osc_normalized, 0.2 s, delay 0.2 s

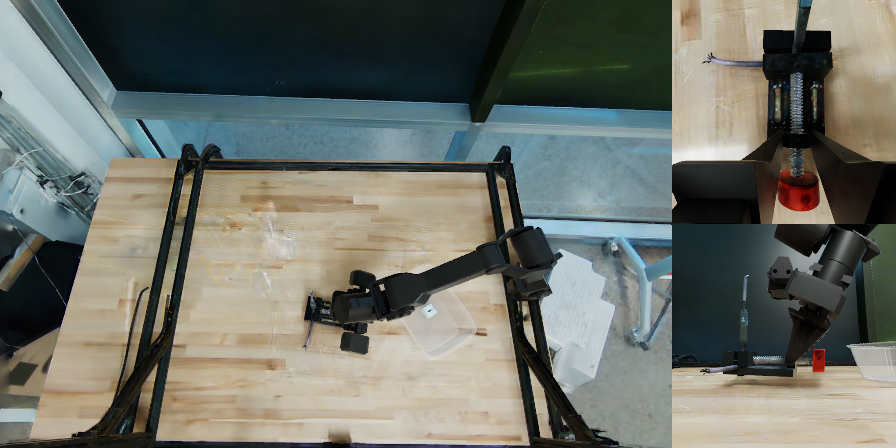R 453 80 38, 45 -6 -89, -13 -99 0, 20. Camera 475 302 1038, 0 -42 -91, -100 -2 0

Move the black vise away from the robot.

[0.133, 0.010, 0.023, -0.002, 0.007, 0.044, 1.00]
